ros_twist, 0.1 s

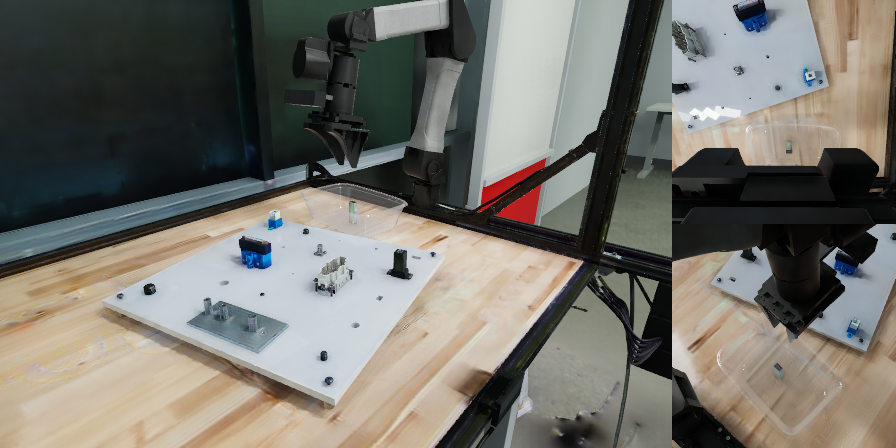R 208 -67 151, 18 0 -98, -10 -99 -2, 36. Camera 853 492 345, -69 -63 -36, -68 74 0

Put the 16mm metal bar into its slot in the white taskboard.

twist: {linear: {x: -0.020, y: -0.014, z: -0.060}, angular: {x: 0.02, y: 0.14, z: -0.02}}
gripper: {position: 0.037}
